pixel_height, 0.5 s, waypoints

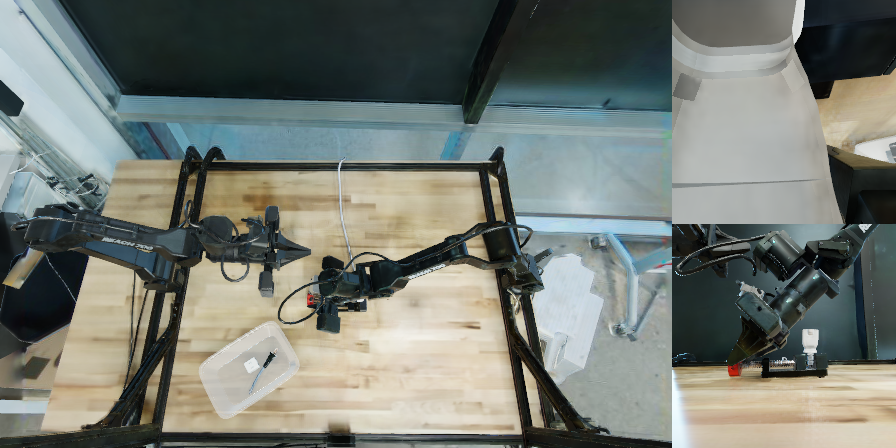R -62 1001 245, -70 72 1, -7 -5 -100, 36. Camera 1029, 0 91 42, 100 0 0

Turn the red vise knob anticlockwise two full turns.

R312299028507495500509
